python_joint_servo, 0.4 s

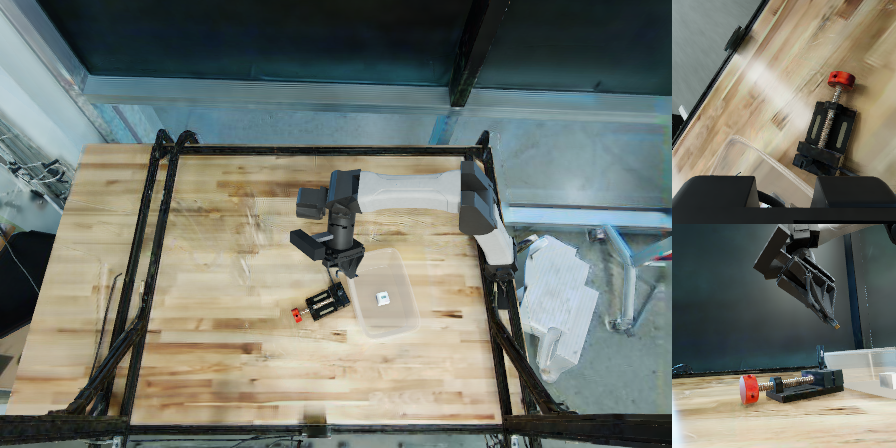R joints -7 121 107 -77 -40 -43, 381 43 125, 7 64 -76, 60 -64 -48, 8. Camera 425 339 1054, -1 -41 -91, -100 0 1
arm.servo_j([-0.118, 2.105, 1.872, -1.342, -0.706, -0.742])
arm.gripper.move(0.008)

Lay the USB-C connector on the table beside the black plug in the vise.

arm.servo_j([-0.138, 2.340, 2.208, -1.402, -0.582, 0.023])
arm.gripper.move(0.000)
